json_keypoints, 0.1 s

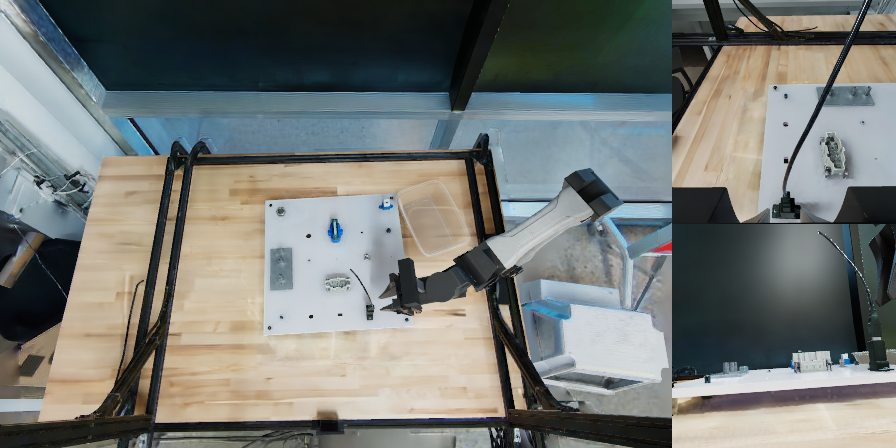R 326 116 133, 87 5 -49, 4 -100 -3, 26. Camera 432 317 1076, 0 -40 -92, -100 2 -1
{"arm": {"points": [221.2, 110.2, 191.1, 324.8, 139.2, 133.4, 326.8, 93.3, 132.1]}}

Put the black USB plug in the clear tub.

{"arm": {"points": [215.9, 111.2, 169.1, 316.8, 136.7, 105.2, 318.0, 91.1, 105.1]}}
